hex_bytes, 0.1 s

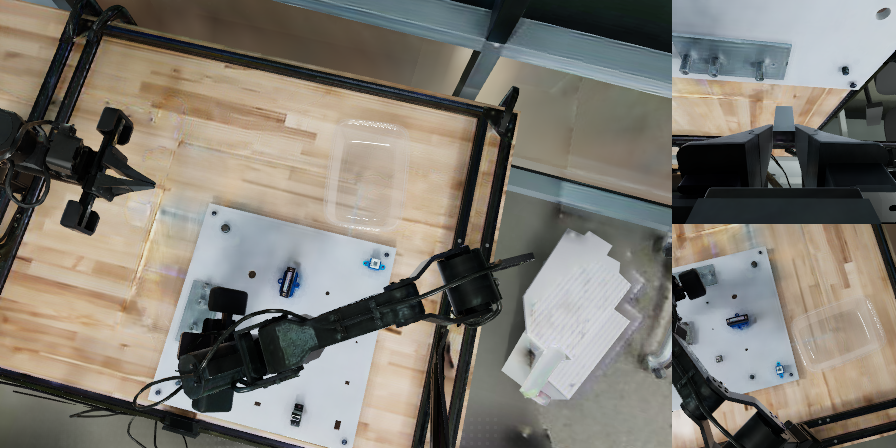R -229 857 -14, -68 73 7, -11 -1 -99, 16. Camera 989, 0 98 22, 100 0 0

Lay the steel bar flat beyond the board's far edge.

78C7258F17DE7807EDFFF
